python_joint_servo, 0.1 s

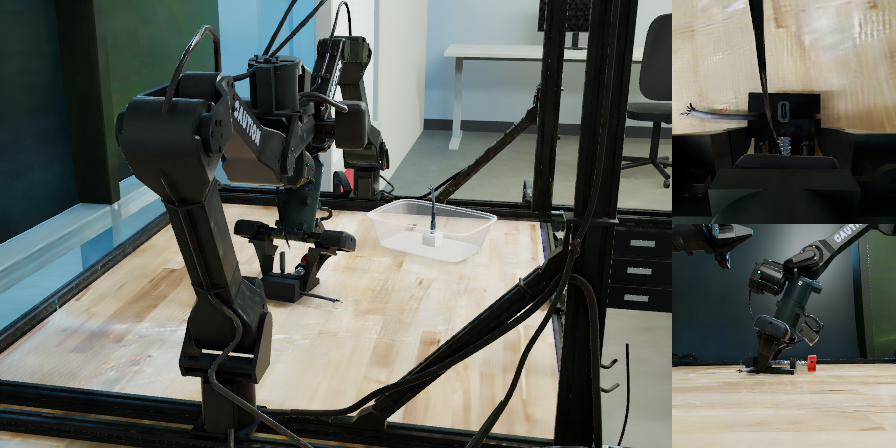R joints -4 127 90 -29 3 -175, 509 -46 21, 40 -8 -91, -18 -98 0, 59. Camera 1664 246 489, -94 -17 -30, -18 98 0
arm.servo_j([-0.074, 2.221, 1.570, -0.502, 0.052, -3.049])
arm.gripper.move(0.059)

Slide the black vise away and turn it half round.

arm.gripper.move(0.056)
